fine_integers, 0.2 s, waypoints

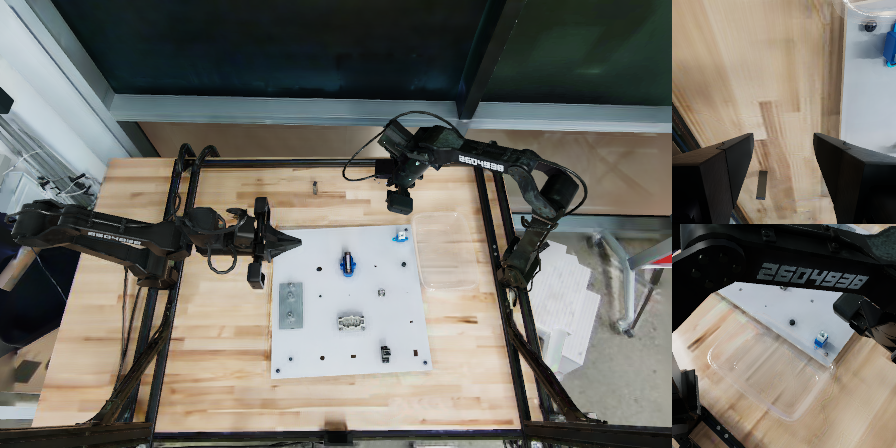R 319 -206 109, 30 -4 -95, 11 99 -1, 44. Camera 466 316 1010, 0 -43 -90, -100 0 0
31861,-20624,10896,1526,28337,-316,4449

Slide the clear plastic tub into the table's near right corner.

25411,-18515,10602,357,29932,-42,4618
